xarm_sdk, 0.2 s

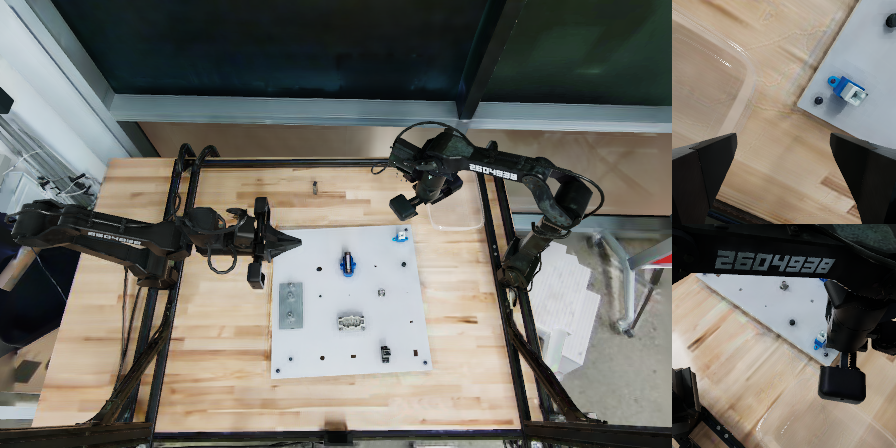R 240 -156 112, -2 1 -100, 85 52 -1, 70. Camera 466 316 1010, 0 -43 -90, -100 0 0
arm.set_servo_cartesian([240.0, -156.2, 112.2, -179.5, -1.1, 121.6])
arm.set_gripper_position(747)

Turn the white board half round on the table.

arm.set_servo_cartesian([274.4, -97.2, 113.1, -179.5, -1.0, 102.7])
arm.set_gripper_position(765)
